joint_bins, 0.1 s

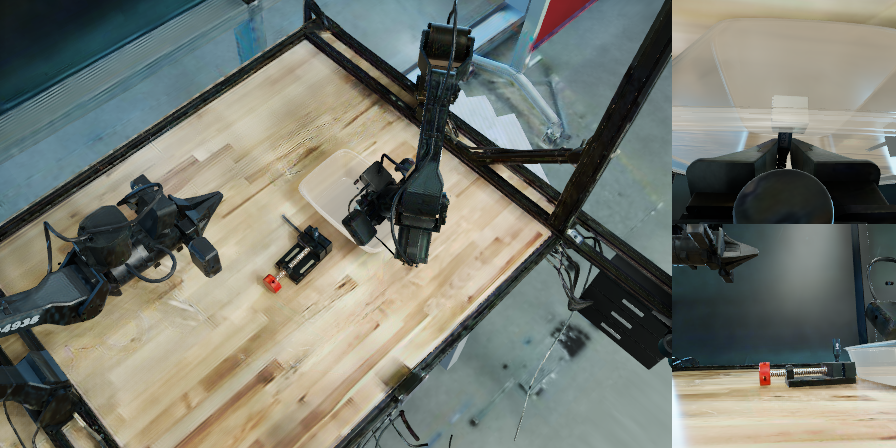R joints 36 118 72 -72 38 129, 273 68 40, 5 -71 -70, 99 10 -3, 10. Camera 793 534 1125, -35 -37 -86, -73 69 0

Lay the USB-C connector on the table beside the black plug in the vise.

128 126 129 125 128 128 0
